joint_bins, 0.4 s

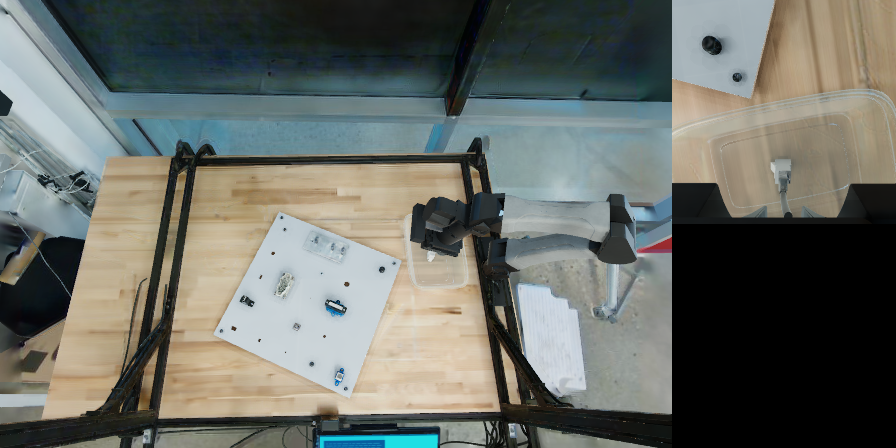R joints -16 59 39 -55 -1 -7, 152 -44 78, 27 -5 -96, -16 -99 1, 30. Camera 450 305 1063, -1 -39 -92, -100 1 1

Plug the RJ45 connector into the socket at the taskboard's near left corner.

127 129 121 136 128 128 95
